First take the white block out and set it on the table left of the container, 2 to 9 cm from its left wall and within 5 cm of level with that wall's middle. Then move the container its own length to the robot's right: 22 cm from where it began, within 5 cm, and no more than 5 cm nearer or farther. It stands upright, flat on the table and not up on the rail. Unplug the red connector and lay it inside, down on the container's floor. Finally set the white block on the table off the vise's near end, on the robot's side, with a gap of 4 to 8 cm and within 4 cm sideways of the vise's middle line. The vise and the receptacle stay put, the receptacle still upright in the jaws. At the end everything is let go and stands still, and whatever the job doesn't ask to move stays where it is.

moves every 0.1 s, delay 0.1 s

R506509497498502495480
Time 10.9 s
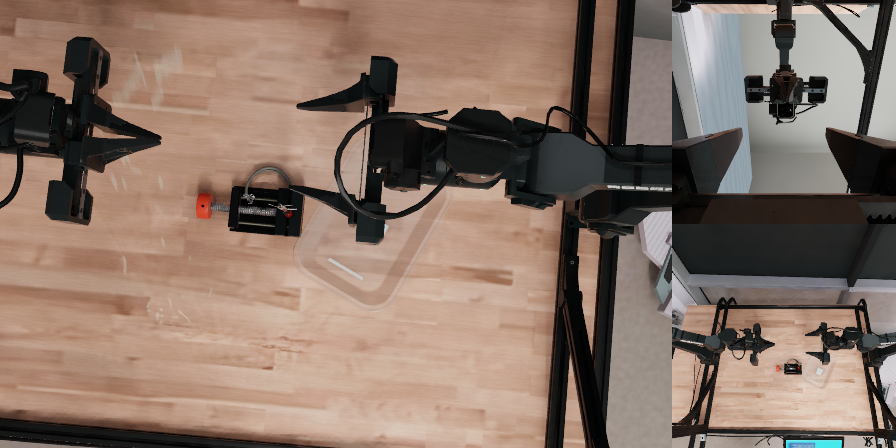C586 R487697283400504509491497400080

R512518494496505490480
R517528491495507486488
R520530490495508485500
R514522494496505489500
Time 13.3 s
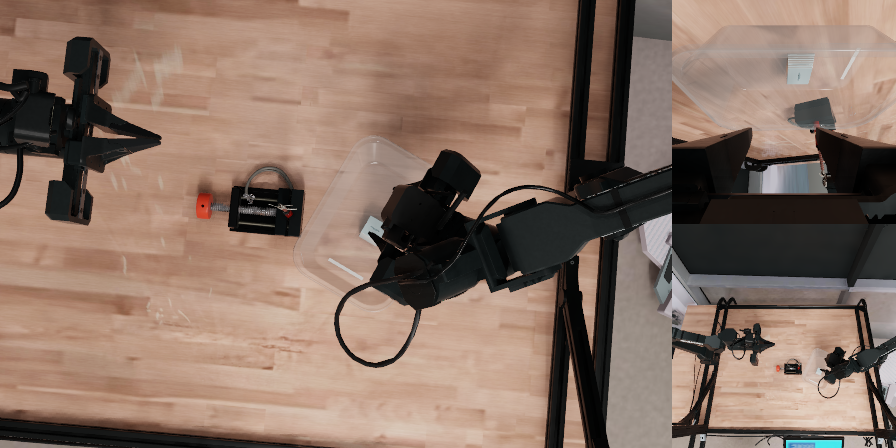C586 R515746270441575531449496414061

R502506499499501498500
R502507499499501497500
R502507499
R501504499
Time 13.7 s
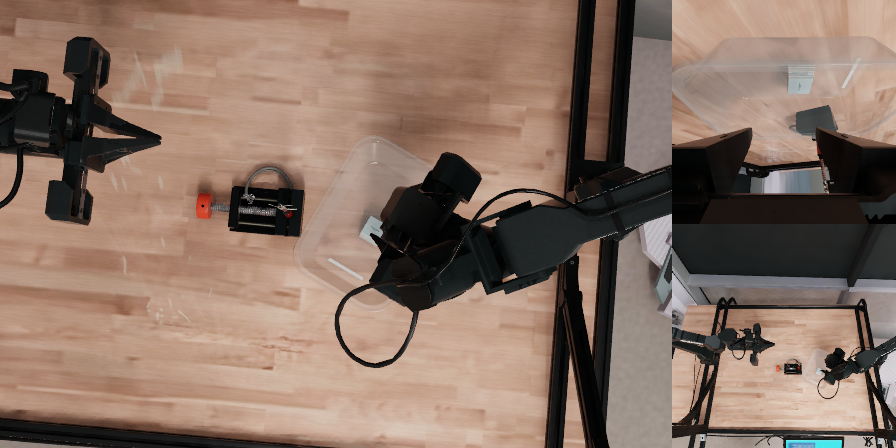C586 R516748270444577531447496415061

hold
hold
hold
hold
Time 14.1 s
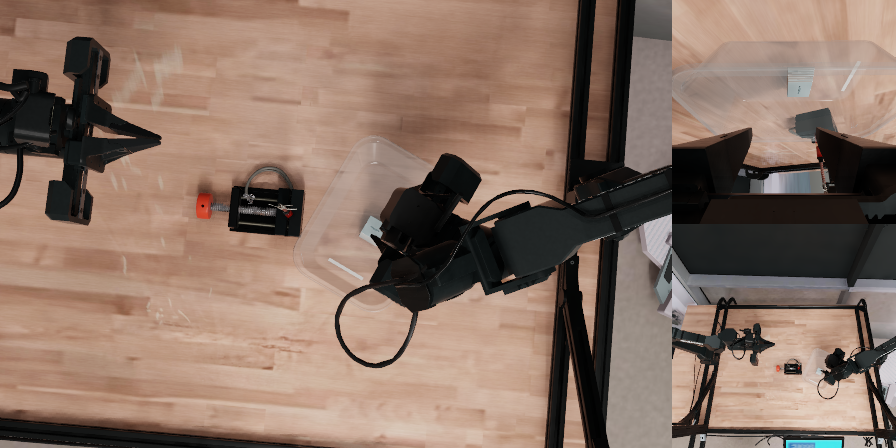C586 R516749269444577531448496415061

R499503499497502495500
R497505497494503490500
R496507493491503486500
R496510492490503483500
R495514493490504482500
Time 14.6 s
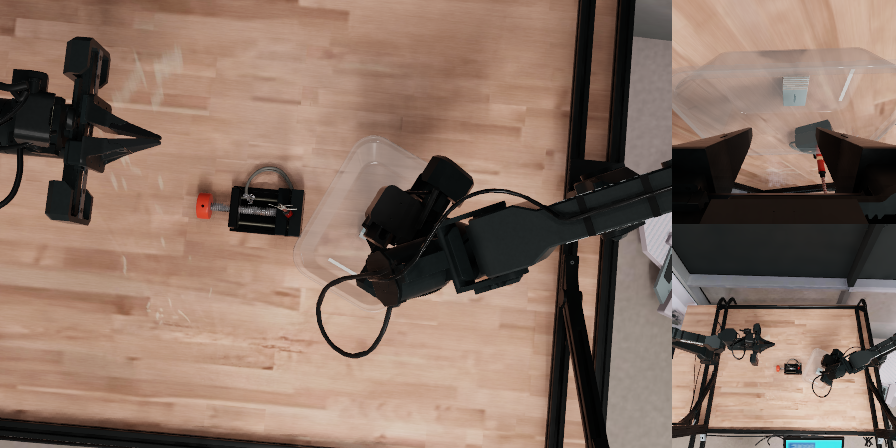C586 R516751268458587526444497417061

R494517493489504483500
R495519496493503489500
R496517498497501495500
R497514500
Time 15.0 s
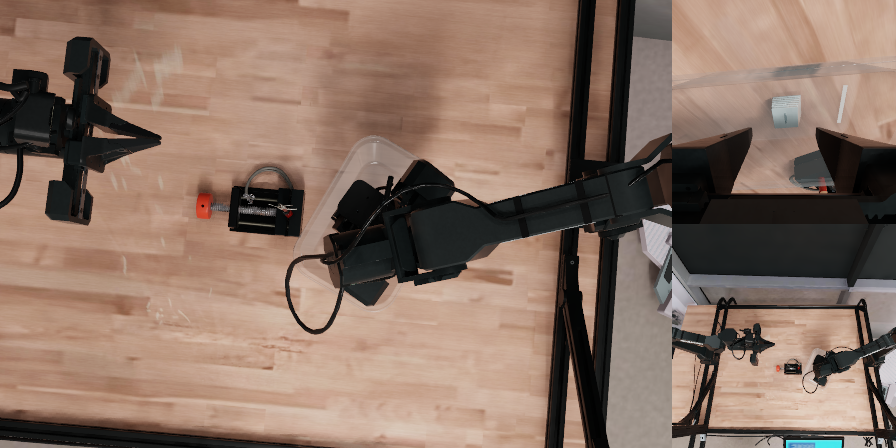C586 R514757266477596517439499421061

R498512500499500499500
R499509500
R499507500
R499507500499500499500
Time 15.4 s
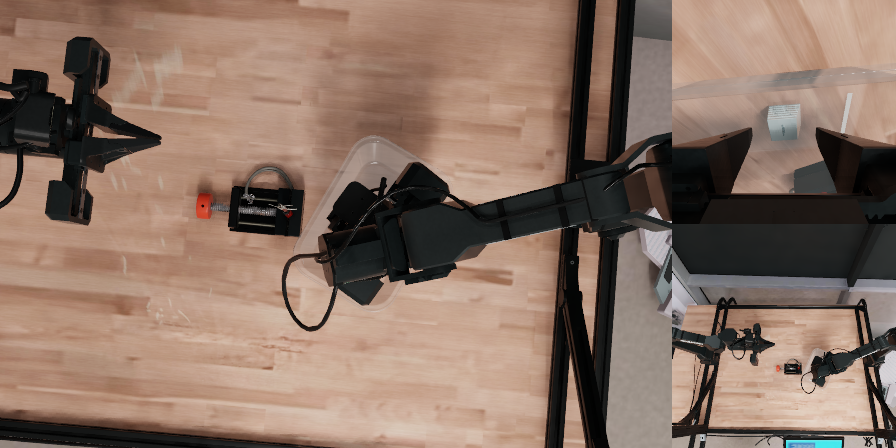C586 R514762266478596516438499421061

R499507500
R499506500
R499505500500500499500
R499504499
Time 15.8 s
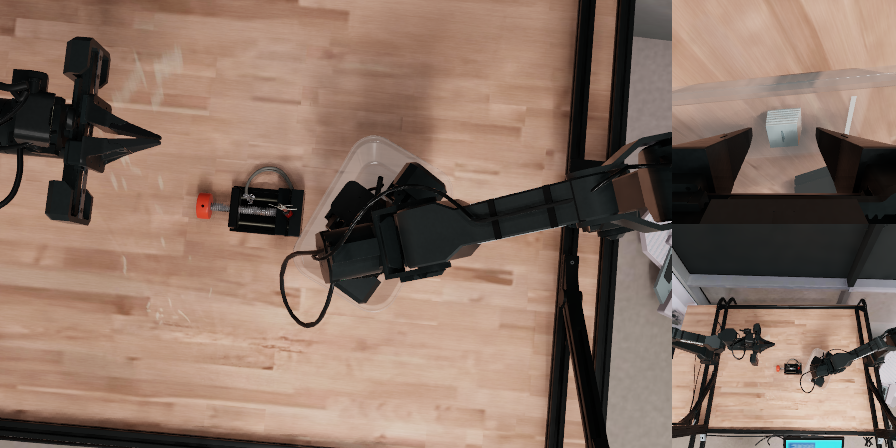C586 R513764266479596516438499422061

hold
hold
hold
hold
R500499500500500500460
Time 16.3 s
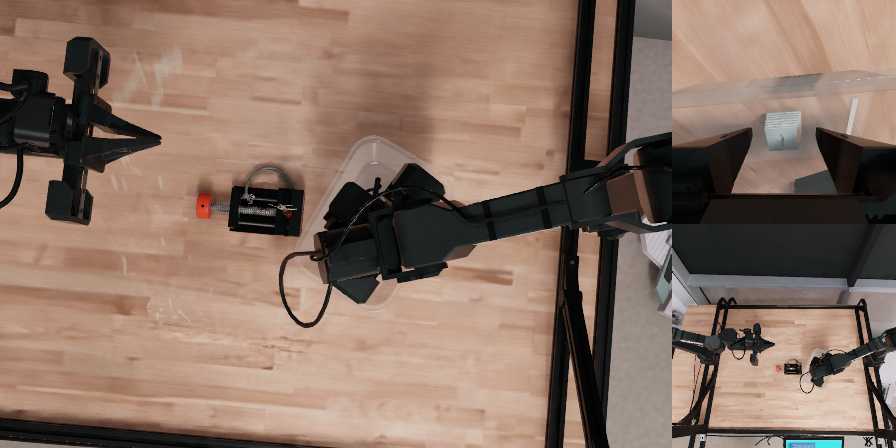C586 R513765266480597516438500421061

R500499501500500500460
R500499500499500500460
R500500500500500500471
R500500500500500500471
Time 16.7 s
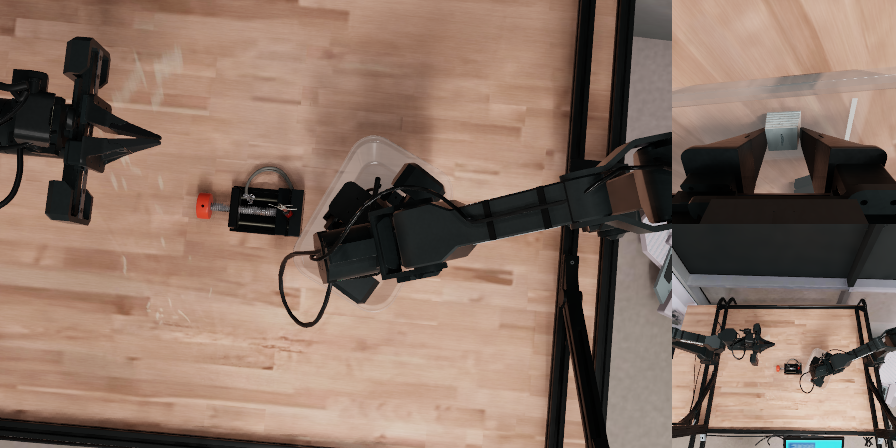C586 R513765266480597516438500422030

R500500500500500500471
R499486498
R499472495
R495459487
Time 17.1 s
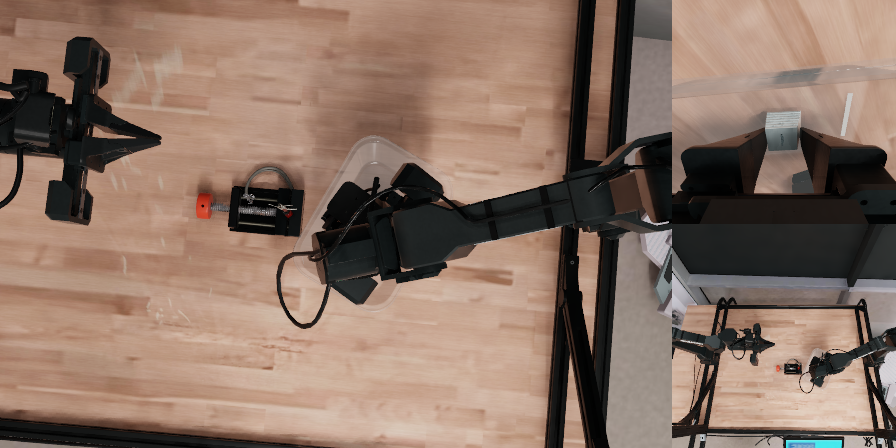C586 R512762265480597515438500421030

R495455480500499500490
R490464473499498501490
R490477472500497500490
R489483472
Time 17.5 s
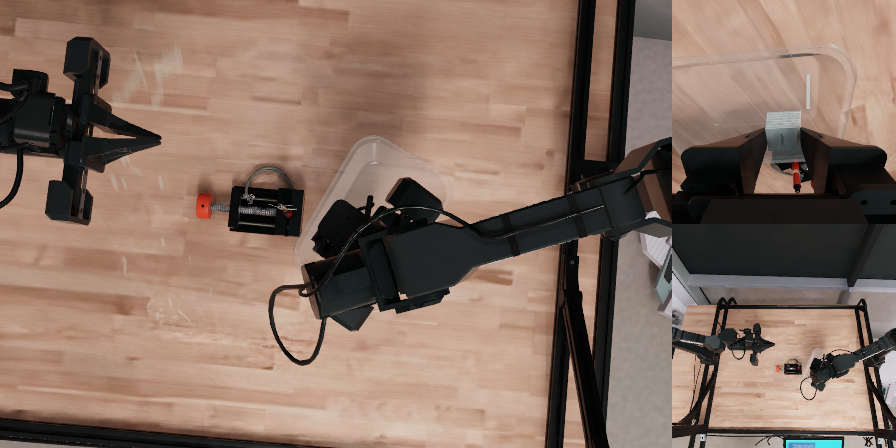C586 R509746257479597515440499420030

R488489470500497499490
R486495468500497499490
R487498467500497500490
R487504467499497500490
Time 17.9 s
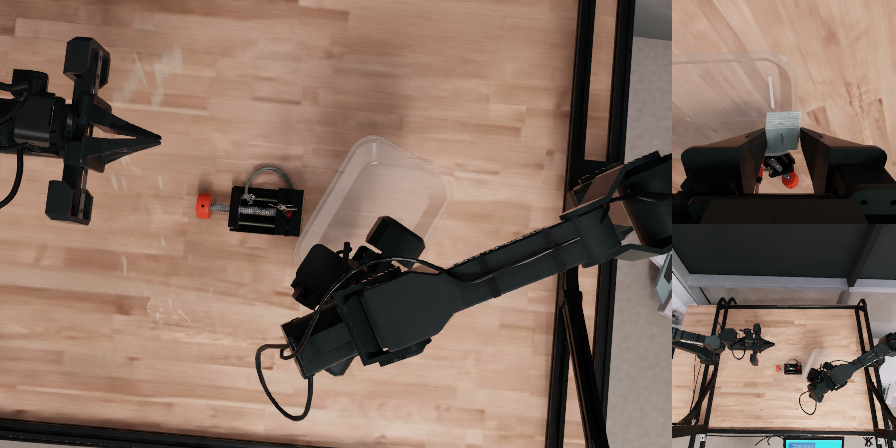C586 R504743244479597514443500418030

R487509468500497500490
R487511470
R491520477500498500490
R494528485
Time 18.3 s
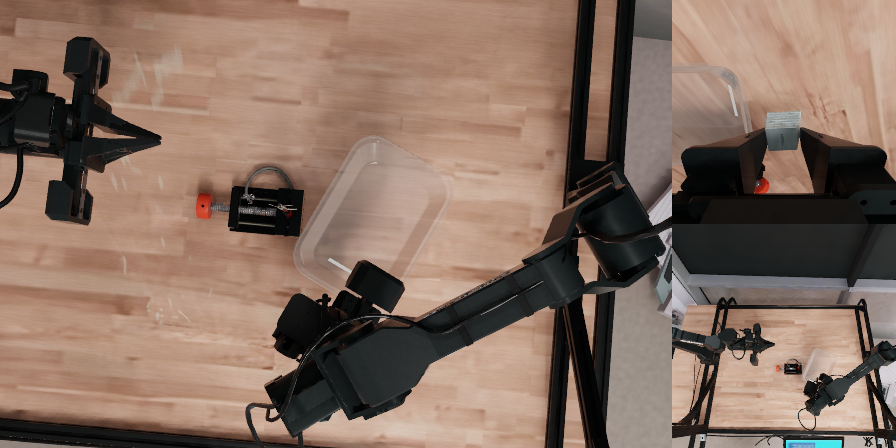C586 R499747232478597513446499416030

R495529490
R497520492
R499516496
R500515498
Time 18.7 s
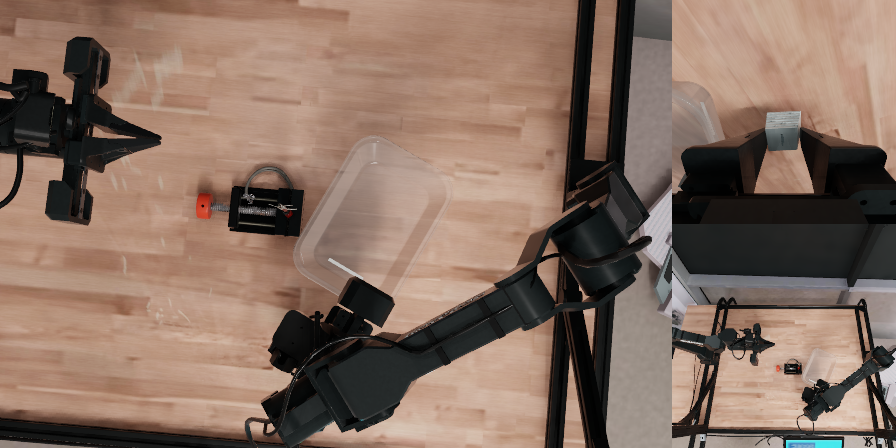C586 R497756228478597513447499415030

R500514500
R500512500
R500509500
R501508500
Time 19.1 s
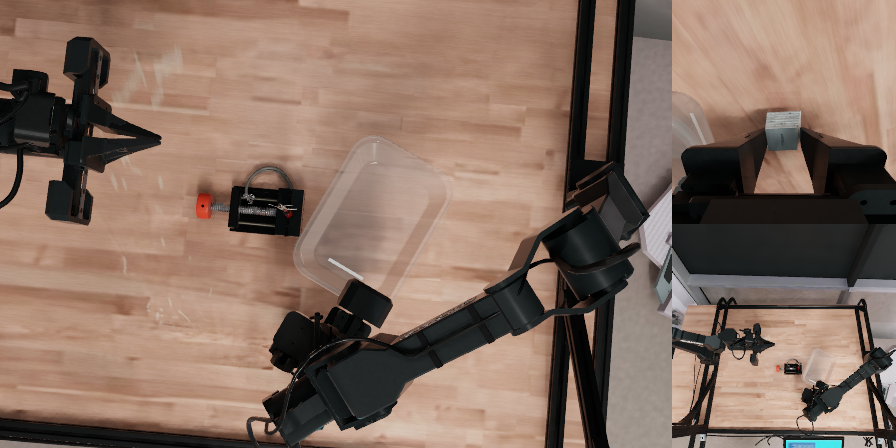C586 R497761227478597513447499415030

R501507500
R501507501
R500507500
R500507500
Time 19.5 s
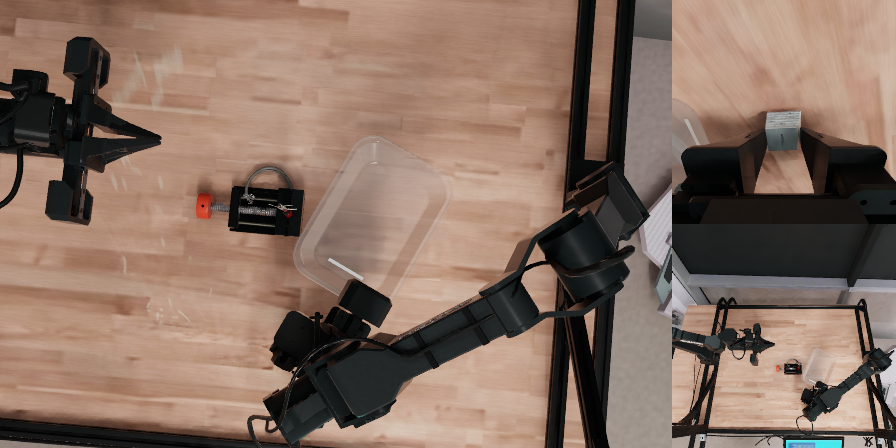C586 R497764227478597513447499415030

R500504500
hold
hold
hold
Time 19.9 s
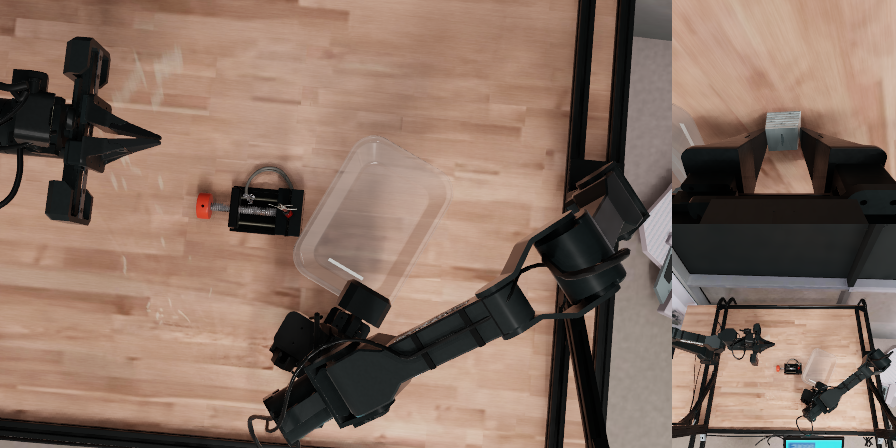C586 R497765227478597513447499415030

hold
R500500500500499500523
R500500501500500500523
R500500501500500500520
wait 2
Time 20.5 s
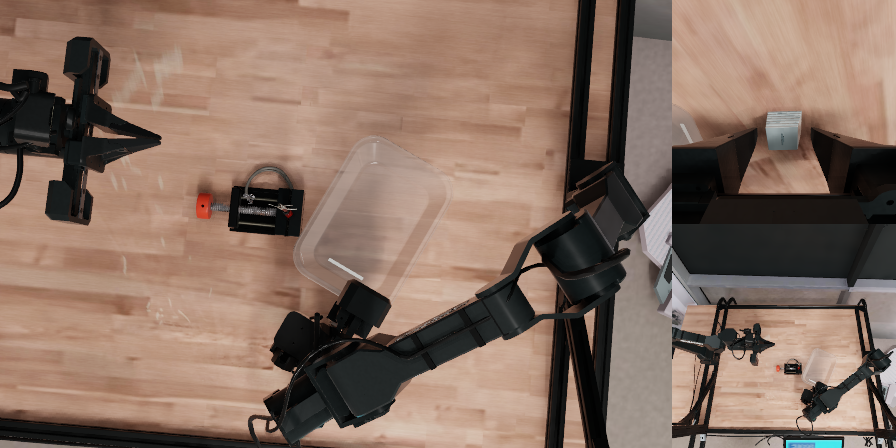C586 R497765227478597513447500415051

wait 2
R500488500502500504500
R500476501505500509500
R500466505508500514500
R501463511509501516500
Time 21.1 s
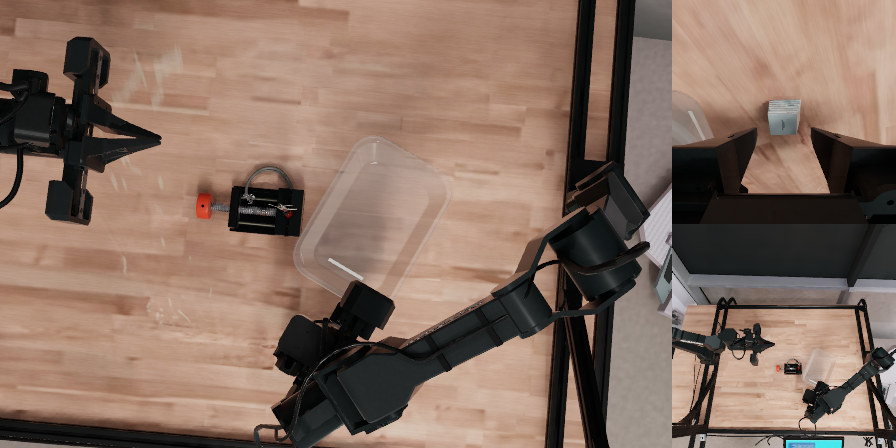C586 R497759228470594517448499415051

R502467515509501515500
R503471516509501514500
R501483510505500508500
R500494504502500503500
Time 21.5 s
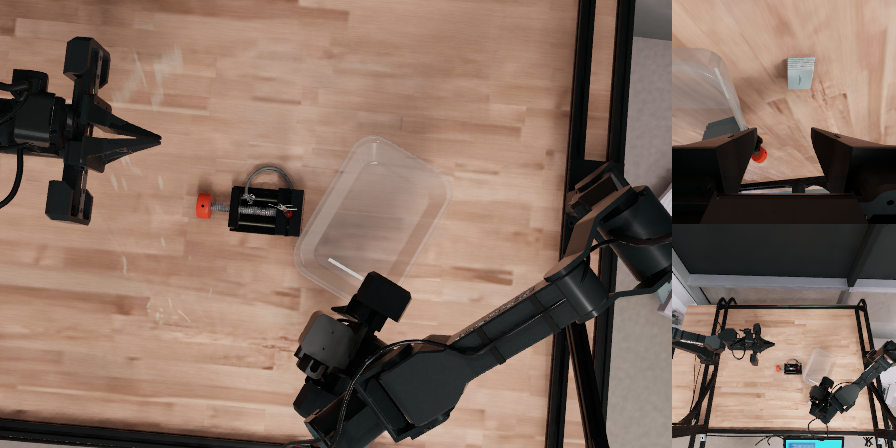C586 R497747233452583528447499415051

hold
hold
hold
hold
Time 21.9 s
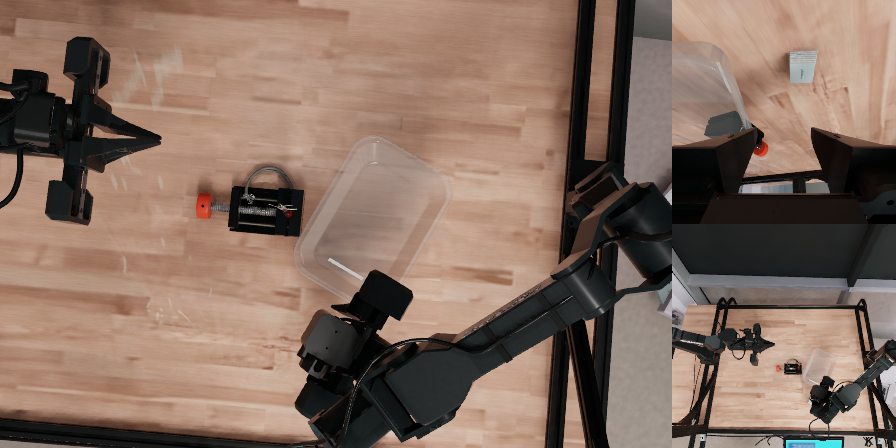C586 R497746234451583529447498415051

R502501509501500503500
R504501519503500505500
R505504525504500507500
R504507524504500507500
R503508520504500506500
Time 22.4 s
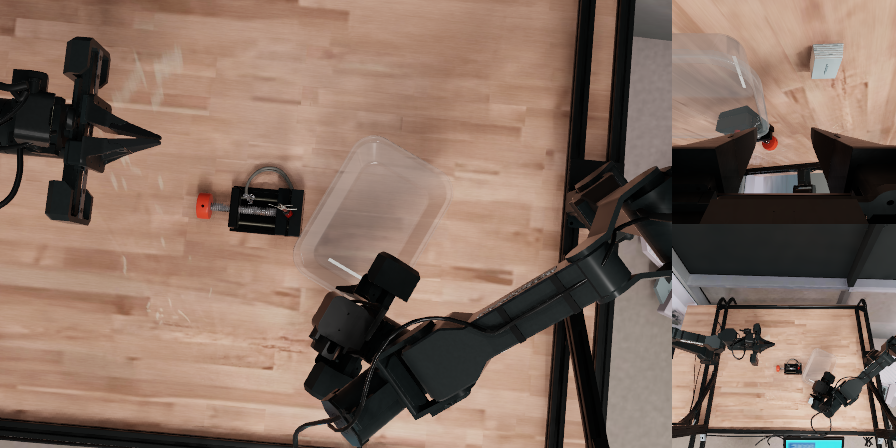C586 R498748241446578532448498415051

R502505514503500504500
R501506506
R500509502
R500510501
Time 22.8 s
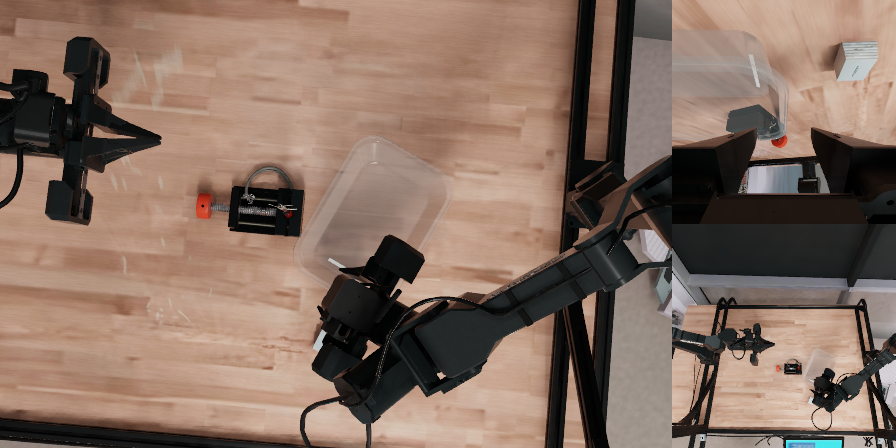C586 R499751246442574534448498415051

R500508501
R500506501
R500506501
R500507501
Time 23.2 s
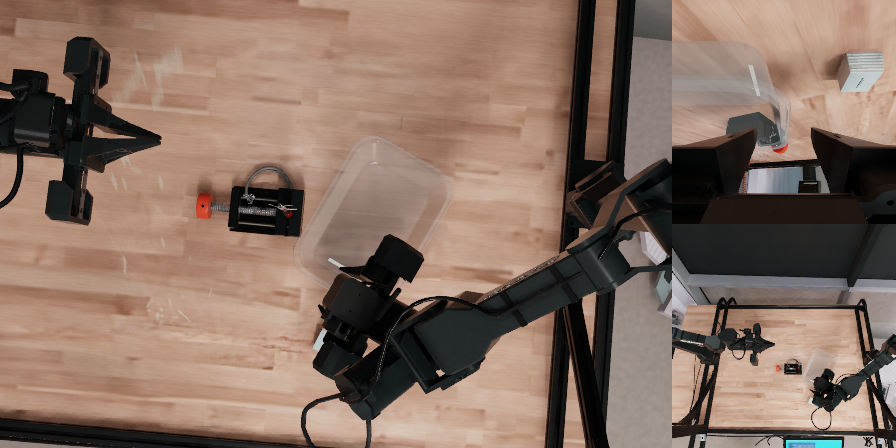C586 R499754246442574534448498415051

R500506501
R500505501
R500503500
hold
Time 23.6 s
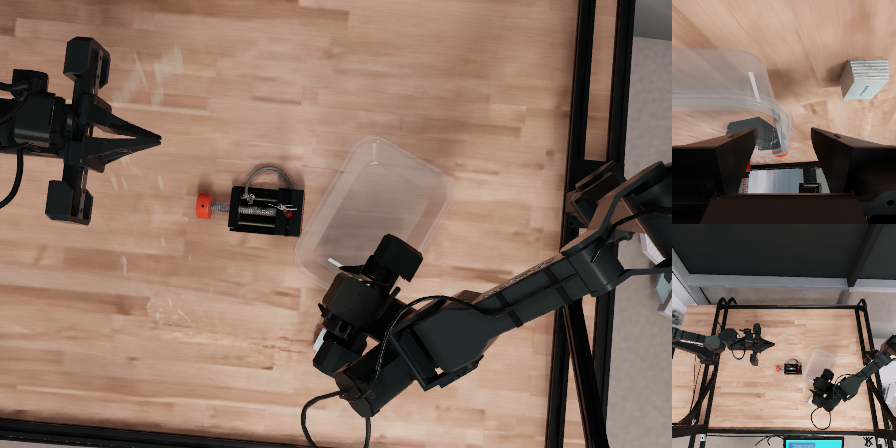C586 R499756246442574534448498415051

hold
hold
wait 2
R500500500500500500460
R500499500500500501460
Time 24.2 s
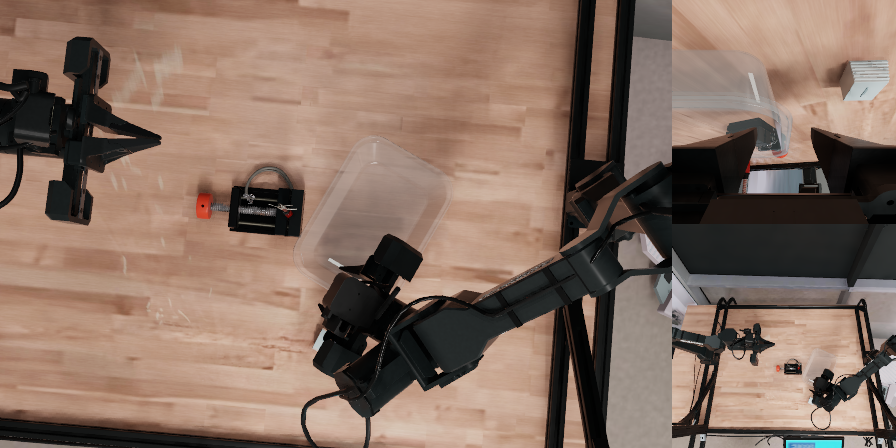C586 R499756246442574534448498415045

R501500500500500500462
R500500500500500500481
R499499500500500500490
R500499500500500500490
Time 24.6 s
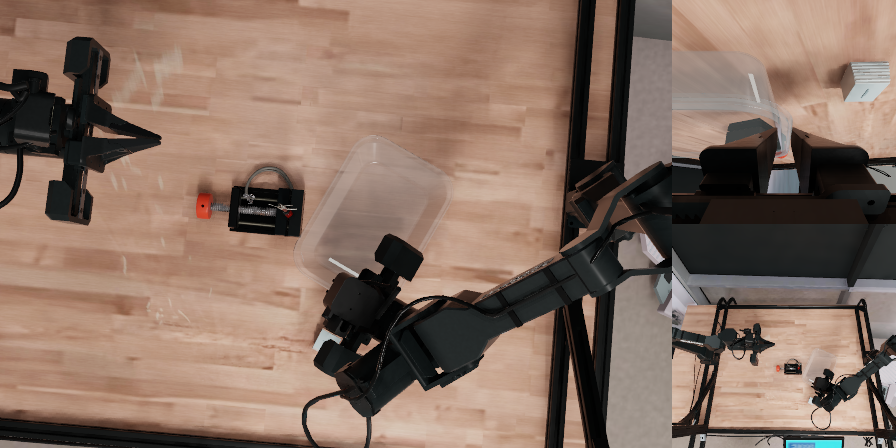C586 R499756246442574534448498415012

R500499501500500501490
R507501511
R513500522
R512501532
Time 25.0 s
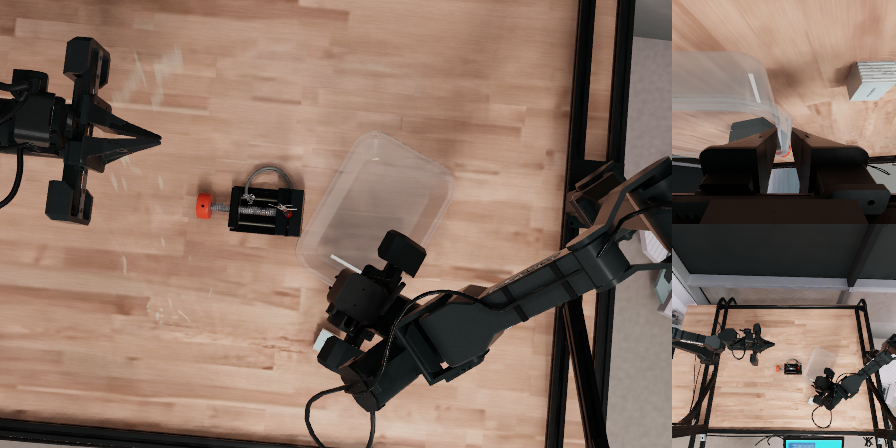C586 R501756249441573534448498415012

R508500535
R506500534
R504500533500500499490
R502500534
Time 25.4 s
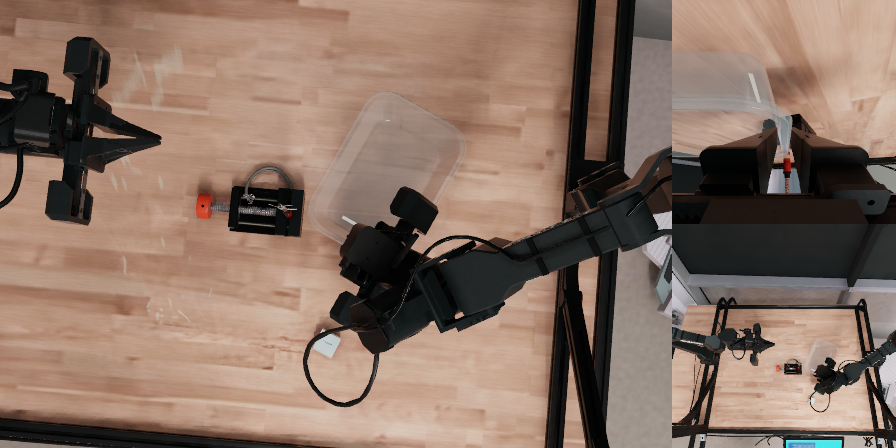C586 R504756262442574534448498415012

R502500533
R502500533
R502500535501500500490
R502500534
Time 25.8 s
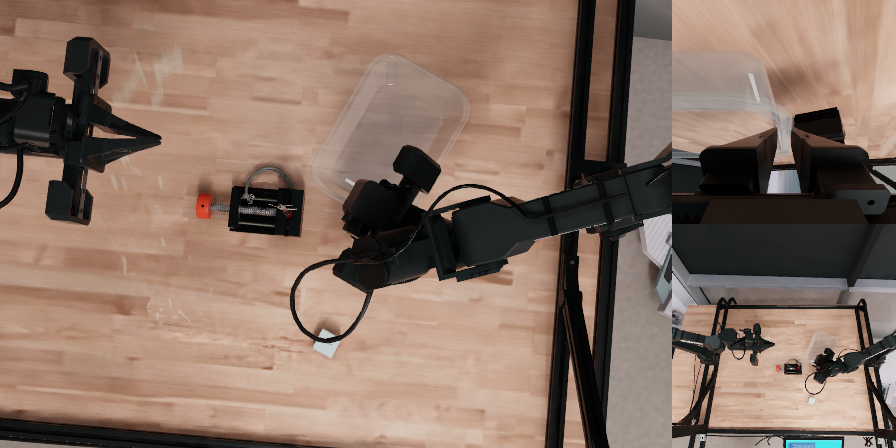C586 R505756276442574534448498415012

R503499533
R502500532
R502499529
R501500519
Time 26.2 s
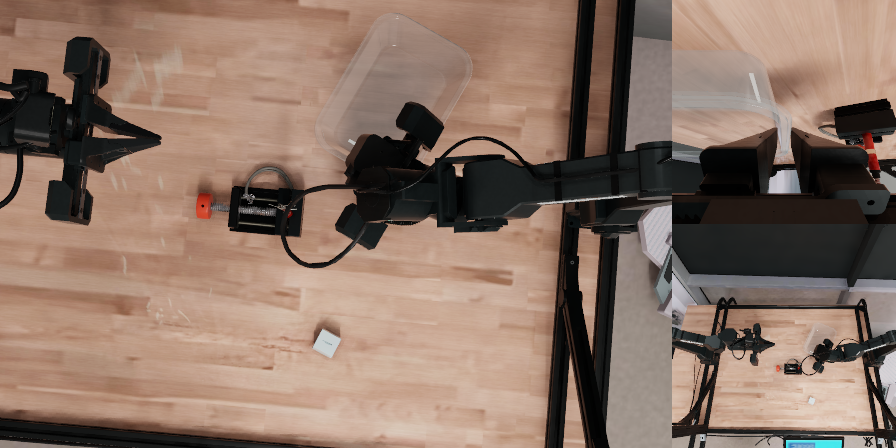C586 R506756289442574535448499415012

R501500516
R501500515
R501500514
R500499510
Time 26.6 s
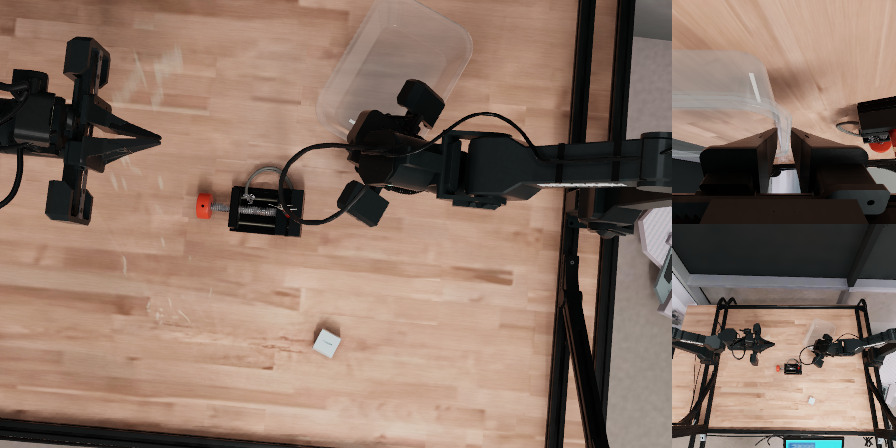C586 R506756296442574534448499415011

R501501508
R500500507
R501500506
R501501506
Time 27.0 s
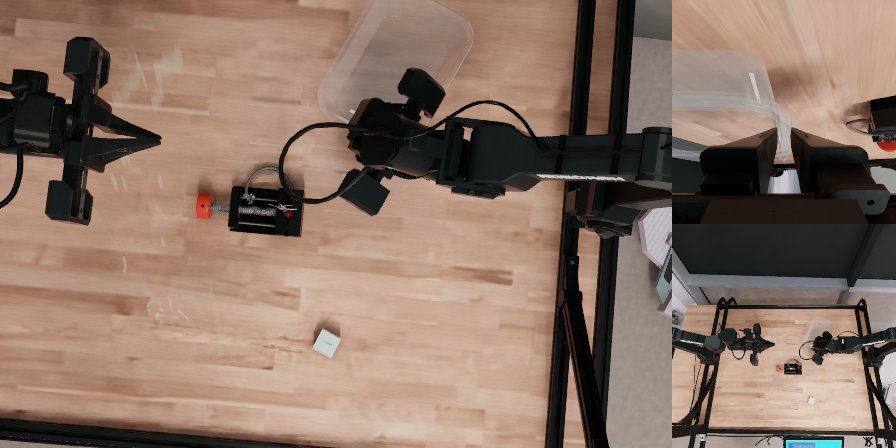C586 R506756299442574534448499415011

R500501506
R500500506
R500500502
hold
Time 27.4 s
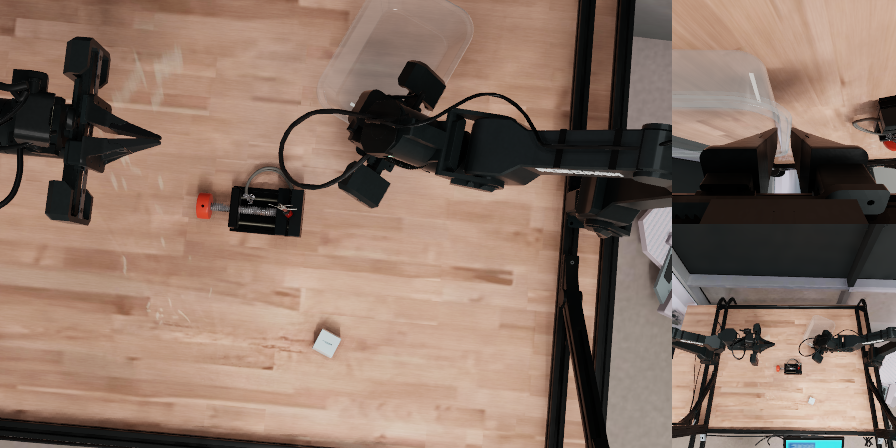C586 R506756301442574534448499415011

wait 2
R501501500500500500531
R500501500500500500531
R500500501500501500525
R499498501500500501506
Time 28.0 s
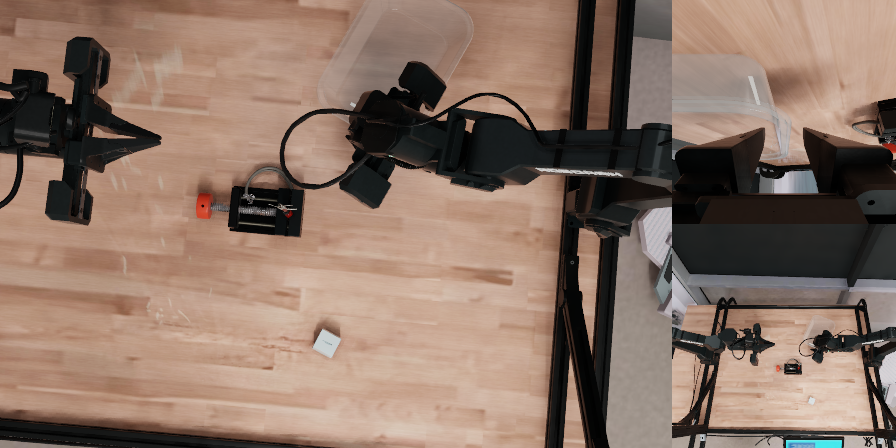C586 R507757301443575534448499415038

R499498501
hold
hold
R501485498501496503500
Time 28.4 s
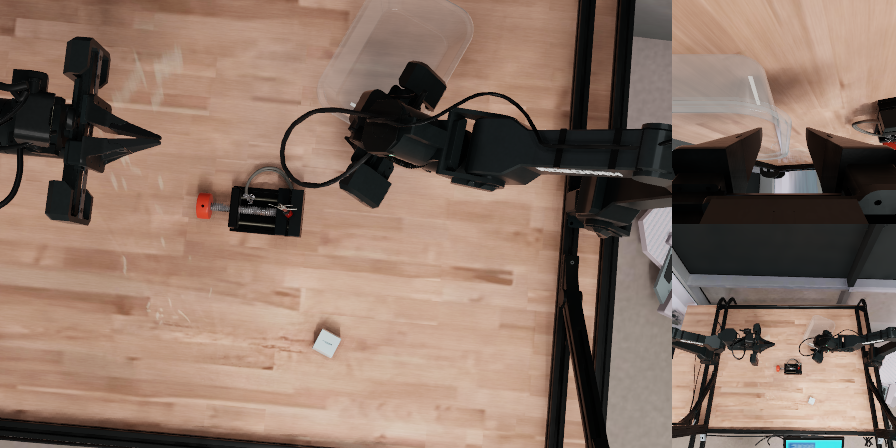C586 R507757301442574533448498415041

R503470496502493506500
R503468488503489509500
R501473481503486511500
R497484474503485512500
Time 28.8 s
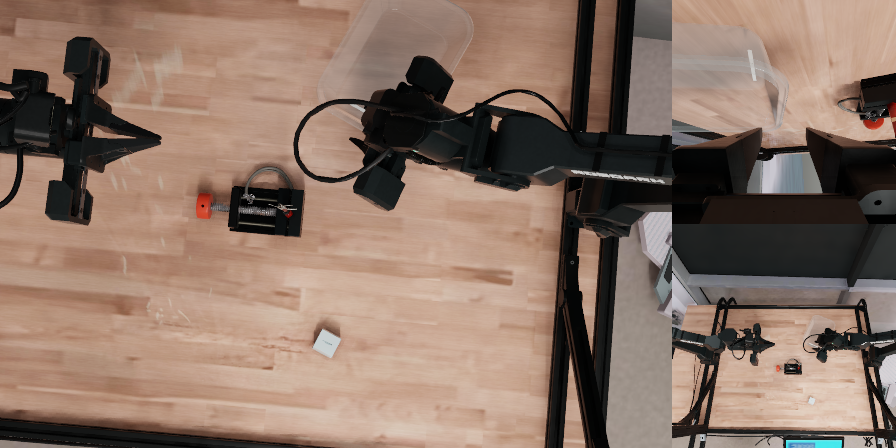C586 R508747298432568529458496409041

R494491469503485513500
R493497466503486512500
R492498466504486512500
R487500467504486512500
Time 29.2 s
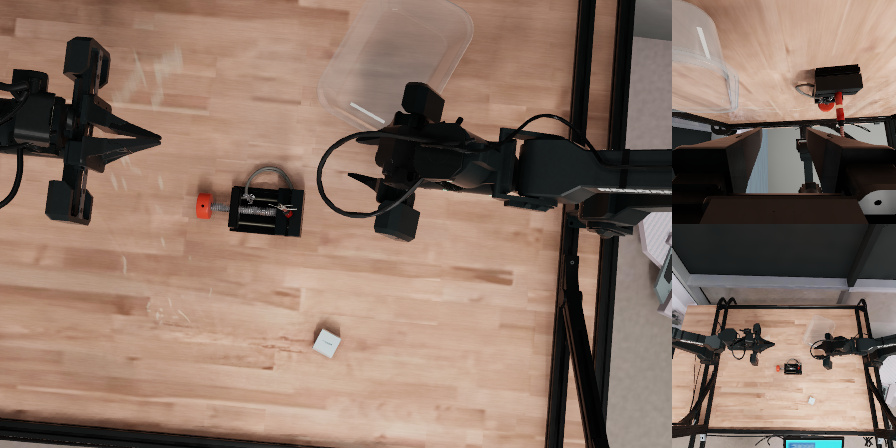C586 R505744286417554515478494403041

R483502468503486512500
R488501480502491508500
R483505488501494505500
R474508490501495505500
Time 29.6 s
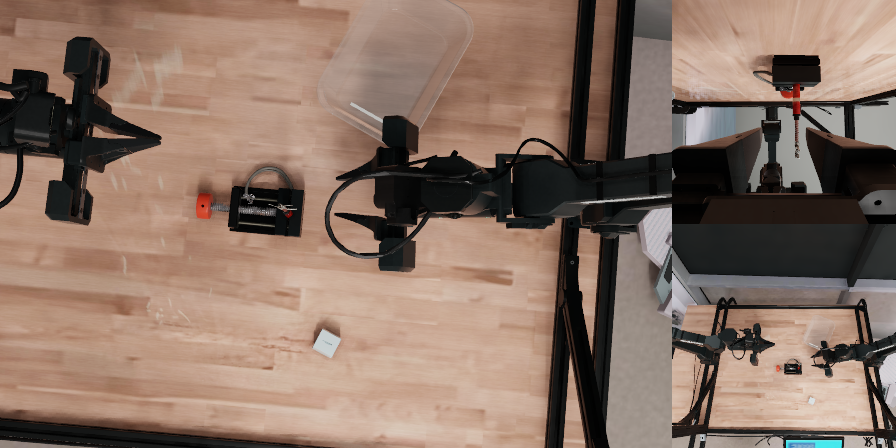C586 R499745275409542503495496400041

R472507489501495506500
R481504492501496504500
R484504496
R485505499
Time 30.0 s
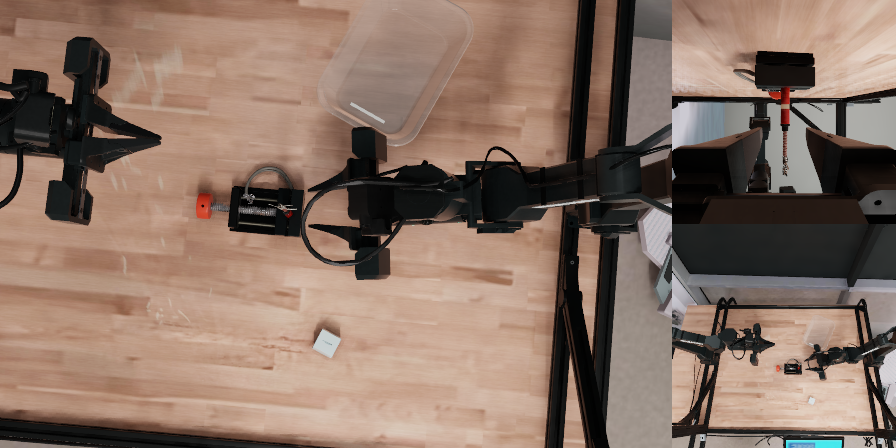C586 R490748272407537498501497400041

R485504500
R489503500
R491503500
R493502500
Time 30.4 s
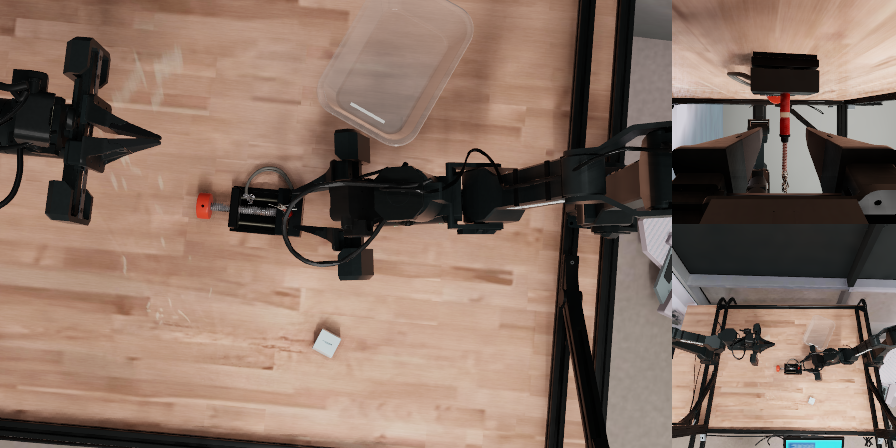C586 R486750271407537498501497400041

R493501499
R493501499
R493501500
R493501500
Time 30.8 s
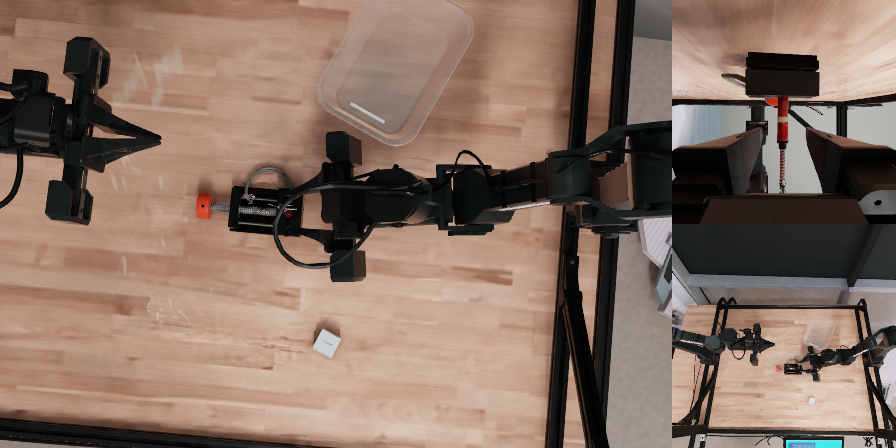C586 R483751271407538497502497400041

R496501501
R498499500
hold
hold
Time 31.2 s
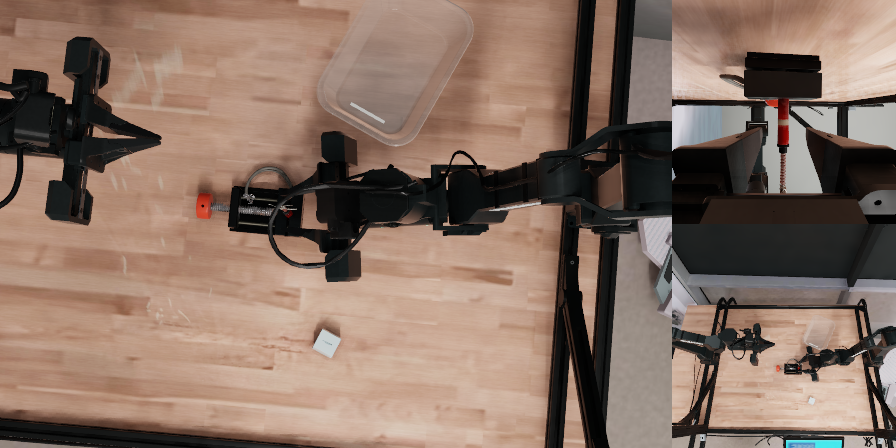C586 R482751271407538497502497400041

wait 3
R499500500500500500460
R500500501500500500460
R500499500500500501472
R500501500500500500491
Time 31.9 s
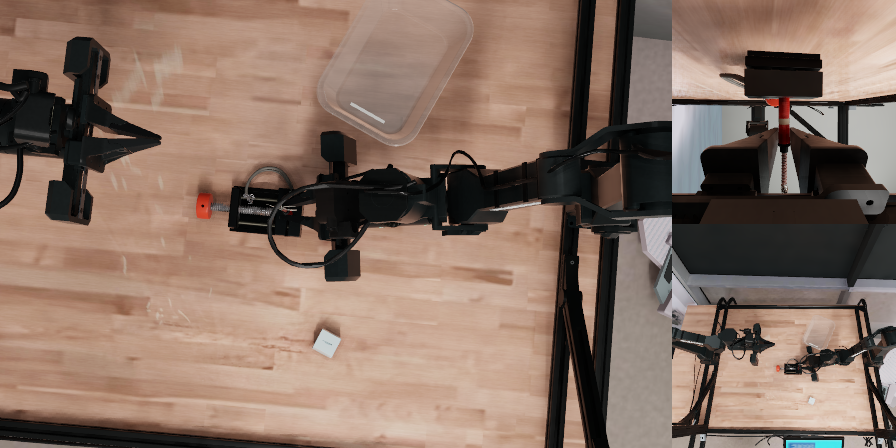C586 R482751271407537497502497400011

R500501500500500500491
R500500500500500500491
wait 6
R501500504
R503500507
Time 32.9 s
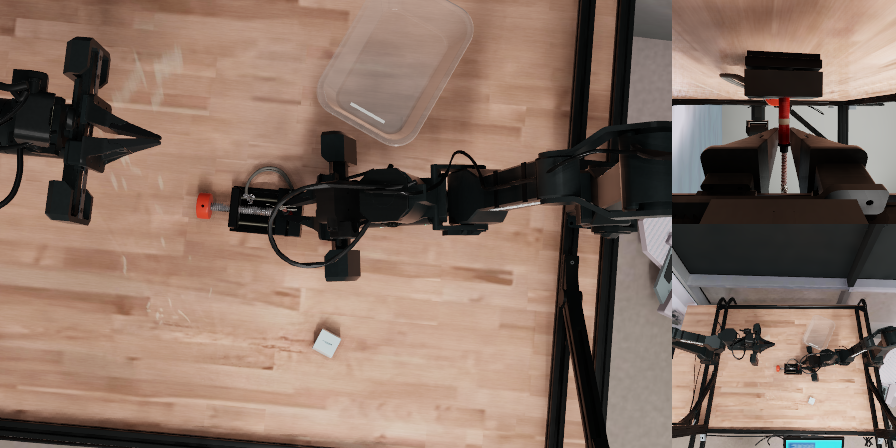C586 R482751271407537497502497400011

R503495506
R502489503
R501475503
R501463503
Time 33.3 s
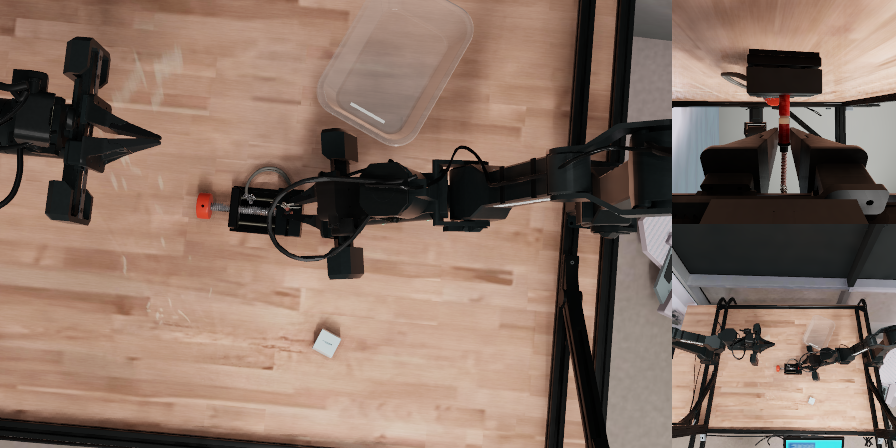C586 R483749271408539495503496400011

R499472503
R500490501
hold
hold
